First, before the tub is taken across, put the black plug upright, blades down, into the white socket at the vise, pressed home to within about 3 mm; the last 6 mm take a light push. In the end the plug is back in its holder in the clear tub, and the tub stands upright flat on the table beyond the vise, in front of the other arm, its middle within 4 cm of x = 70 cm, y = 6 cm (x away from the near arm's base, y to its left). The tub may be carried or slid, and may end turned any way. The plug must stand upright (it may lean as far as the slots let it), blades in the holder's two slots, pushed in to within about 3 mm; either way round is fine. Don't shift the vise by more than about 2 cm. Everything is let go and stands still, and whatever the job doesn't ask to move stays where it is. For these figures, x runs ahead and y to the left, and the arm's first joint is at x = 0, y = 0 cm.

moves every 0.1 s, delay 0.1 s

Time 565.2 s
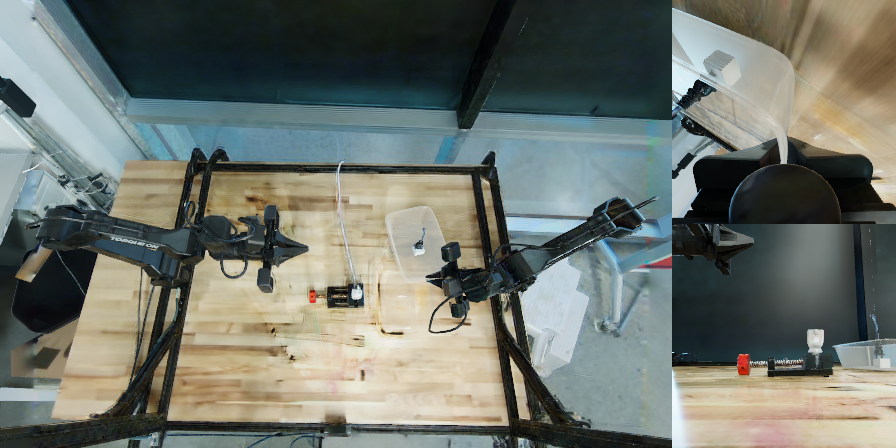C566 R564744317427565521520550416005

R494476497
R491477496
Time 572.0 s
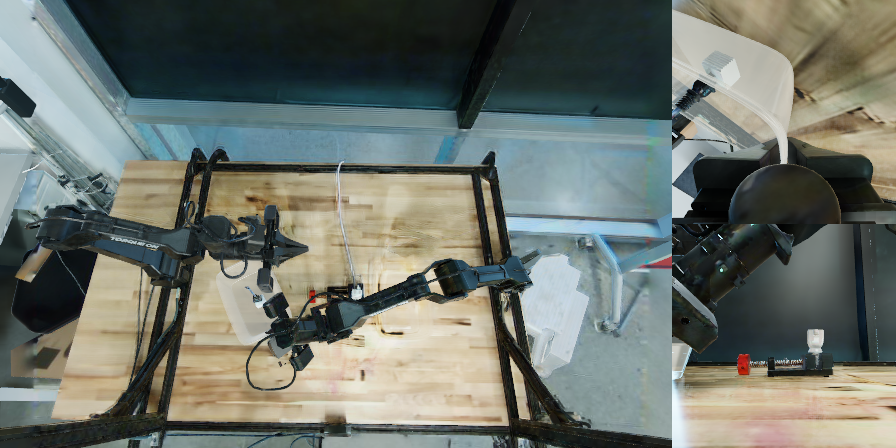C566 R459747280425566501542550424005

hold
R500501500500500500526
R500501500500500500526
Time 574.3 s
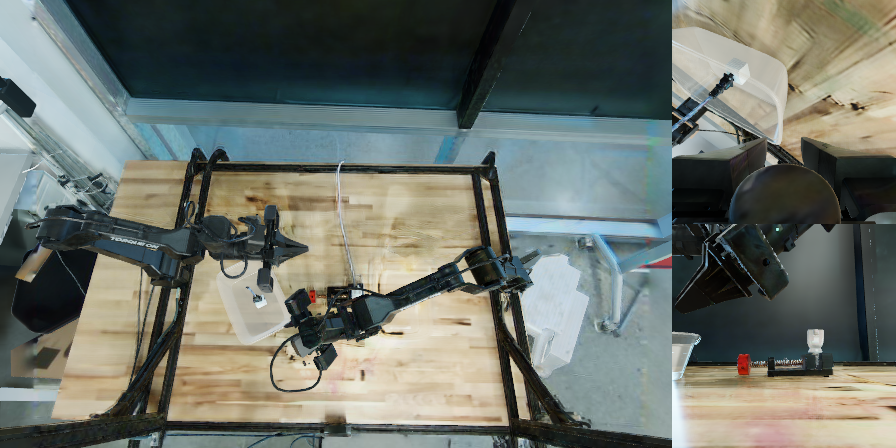C566 R474736280425566501542549424030

hold
hold
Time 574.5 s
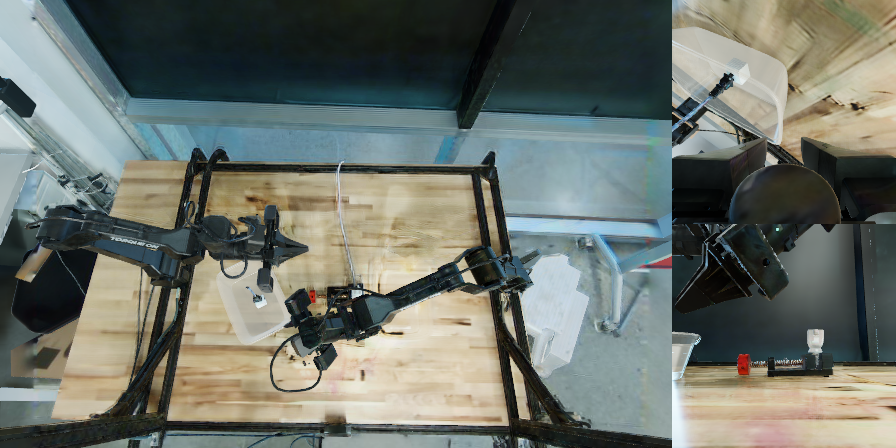C566 R474736280425566501542549424030

hold
hold
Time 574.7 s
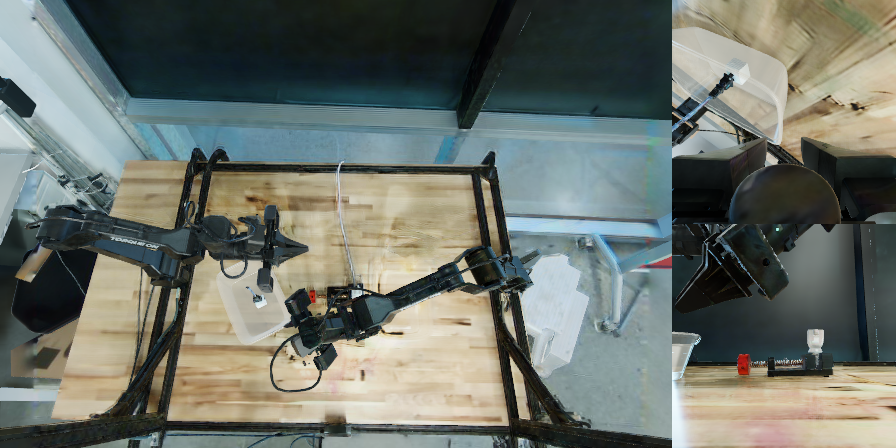C566 R474736280425566501542549424030

hold
hold
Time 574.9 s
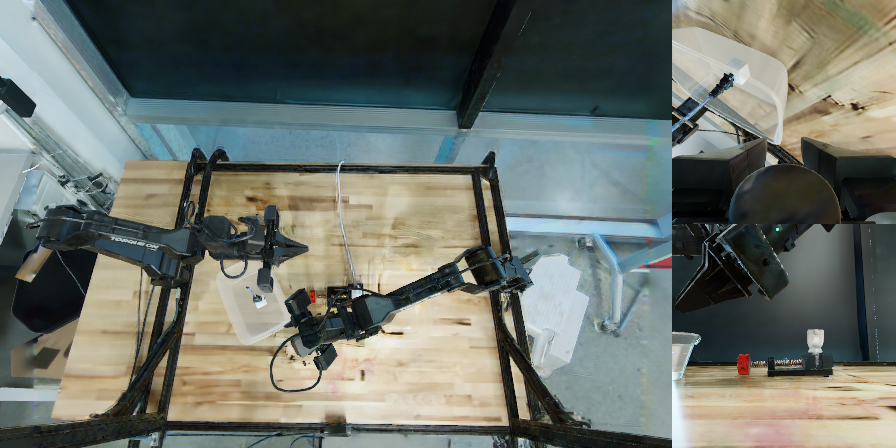C566 R474736280425566501542549424030

hold
hold
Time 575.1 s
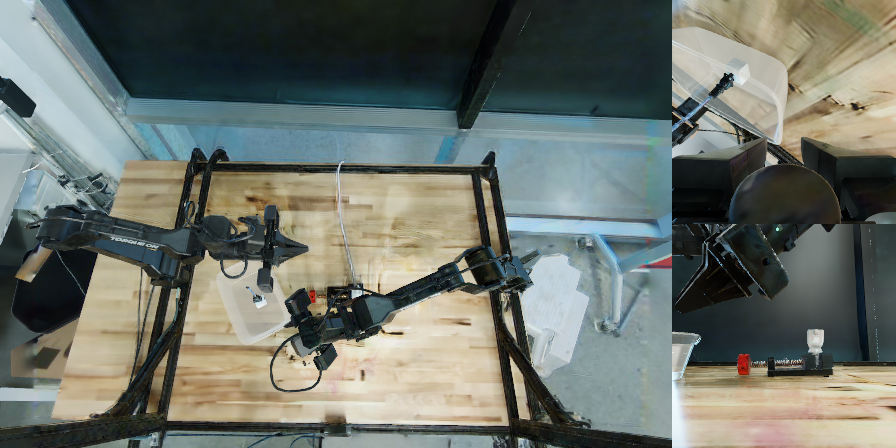C566 R474736280425566501542549424030

hold
hold
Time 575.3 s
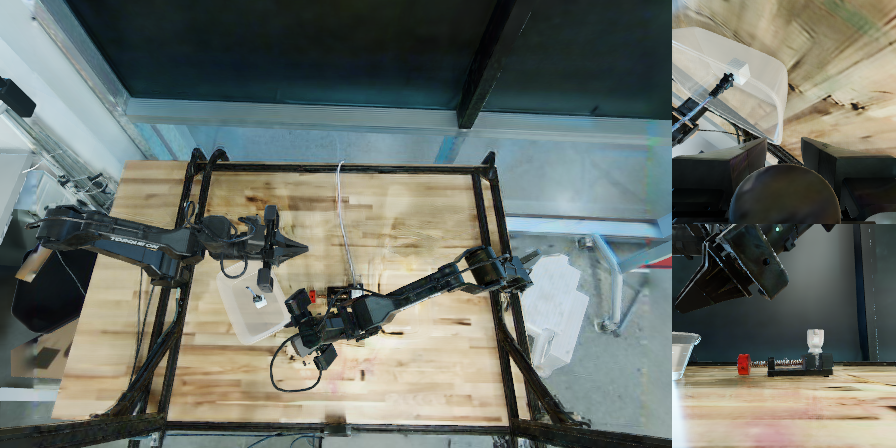C566 R474736280425566501542549424030

done
